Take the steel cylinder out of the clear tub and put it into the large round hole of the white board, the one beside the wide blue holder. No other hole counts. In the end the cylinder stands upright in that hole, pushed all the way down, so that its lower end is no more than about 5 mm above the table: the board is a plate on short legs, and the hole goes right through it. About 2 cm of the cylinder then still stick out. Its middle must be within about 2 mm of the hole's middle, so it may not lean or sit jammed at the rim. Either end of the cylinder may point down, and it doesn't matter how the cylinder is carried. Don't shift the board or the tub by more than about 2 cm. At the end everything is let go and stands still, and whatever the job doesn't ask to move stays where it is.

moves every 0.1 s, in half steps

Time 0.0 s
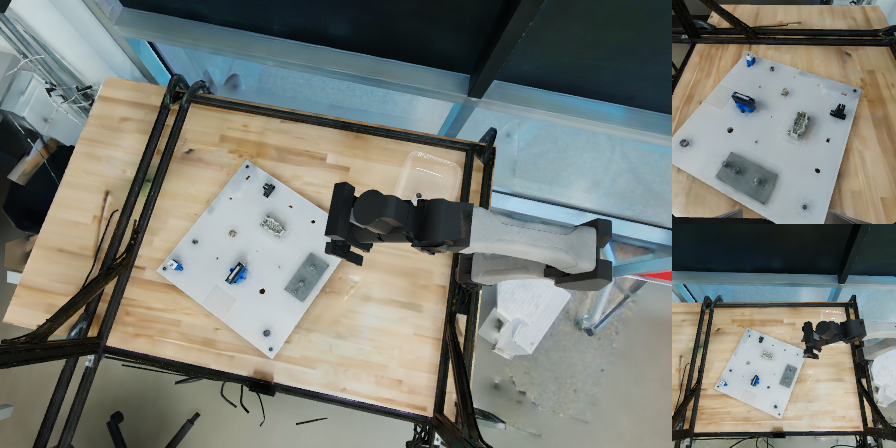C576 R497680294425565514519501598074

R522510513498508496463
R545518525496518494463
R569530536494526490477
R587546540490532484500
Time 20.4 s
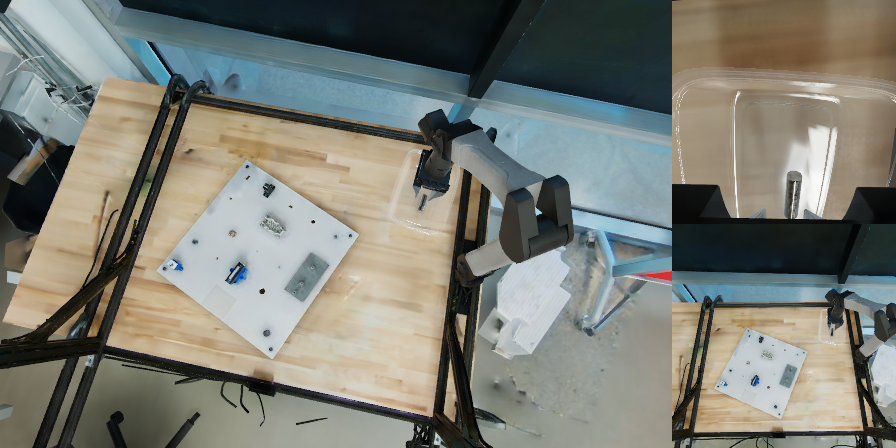C576 R556726330500600500595500469033

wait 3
R510512496498504498500
R514522494496508498500
R518530492494510496500
R516534488494508496500
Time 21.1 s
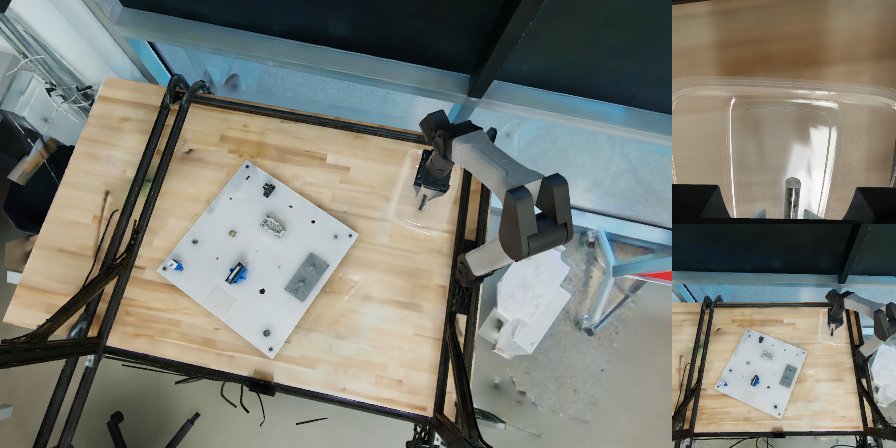C576 R557728330500600500595500468033

R512532488494506496500
R508528492
R508528494
R508524492
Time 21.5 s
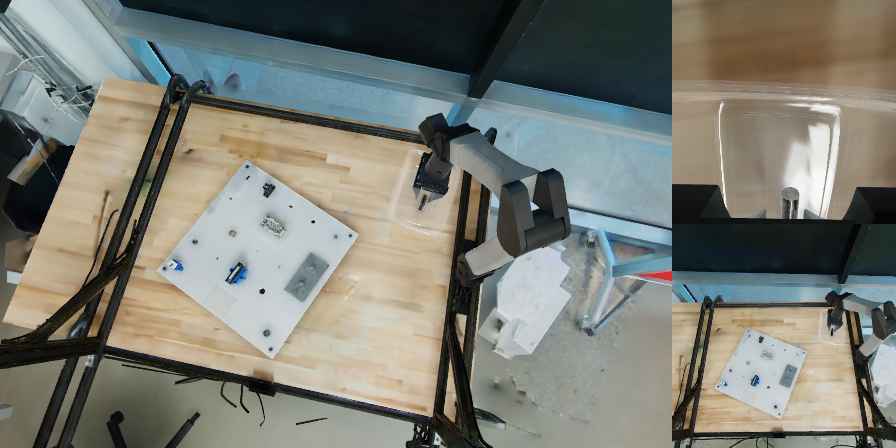C576 R557732330500600499595500468033

R508522492
R508522492
R508518492
R508514490
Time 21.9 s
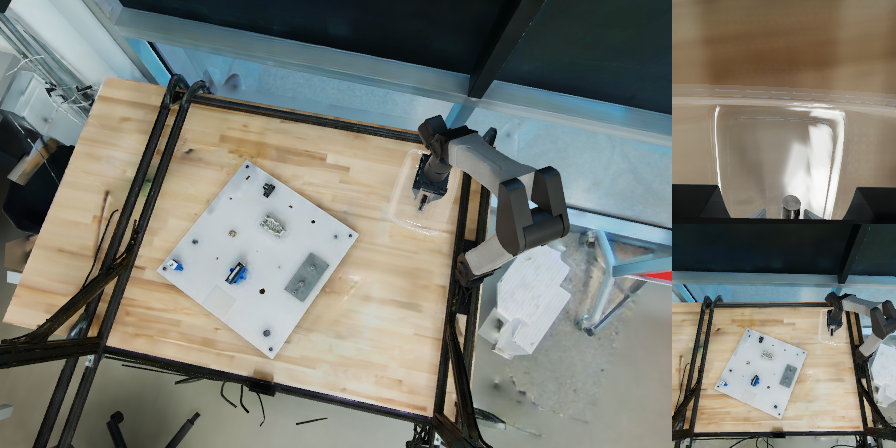C576 R557734330500600499595500468033

R508510490
R508510490
R508510488
R510510488496504498500
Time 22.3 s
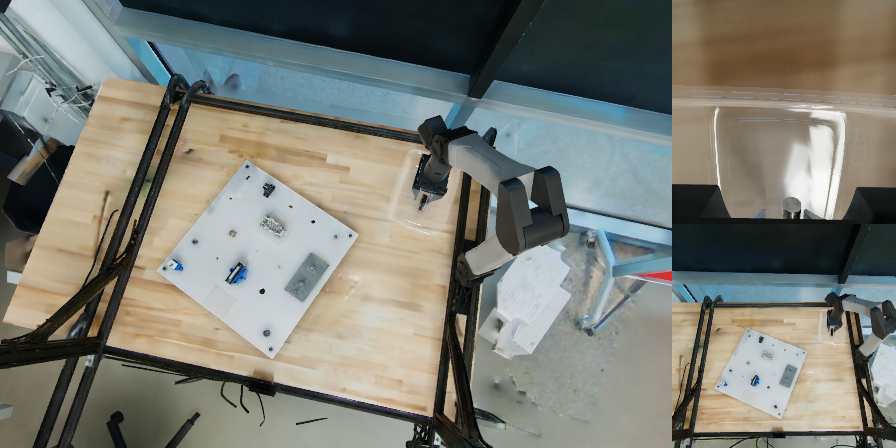C576 R557734330500600499594500467033

R508506490
R506504494
hold
hold
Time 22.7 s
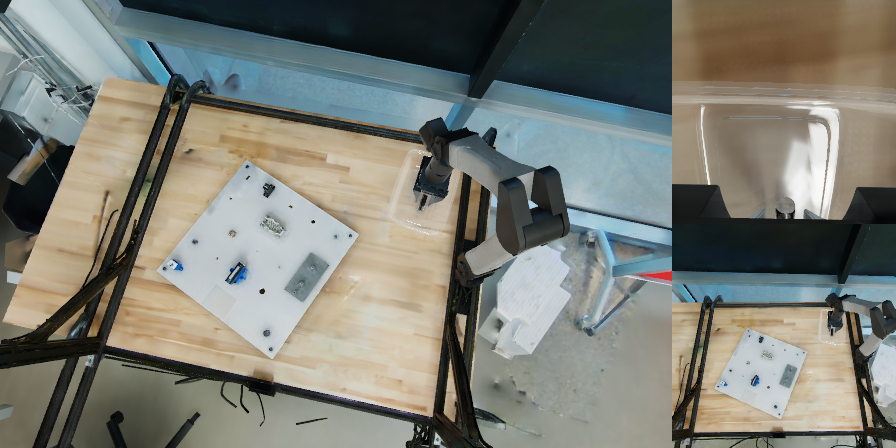C576 R558735329500600498594499466033

hold
hold
hold
R500498500502500500468
R500498500502500500468
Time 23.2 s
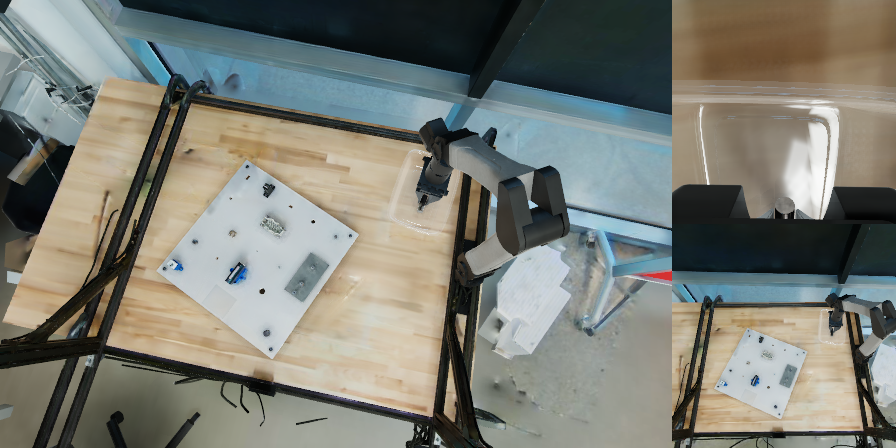C576 R558735329500600497594499466016

R500498500502500500482
R500498500502500500487
R500498500502500500487
R500498500500500500487
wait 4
R500482500
R500466500
R500438502504500498490
